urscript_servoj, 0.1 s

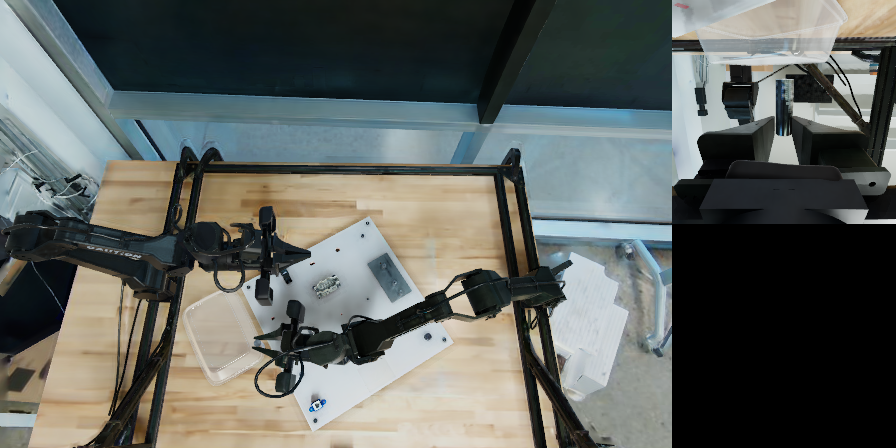R joints 17 141 94 36 23 5, 650 131 123, 98 -10 -18, 10 99 0, 16. Camera 477 272 1062, 1 -41 -91, -100 0 0
servoj([0.2987, 2.4684, 1.6411, 0.6220, 0.3934, 0.0788])
rq_move(205)

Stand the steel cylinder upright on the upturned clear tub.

servoj([0.2593, 2.5702, 1.8225, 0.5574, 0.3459, 0.0626])
rq_move(255)
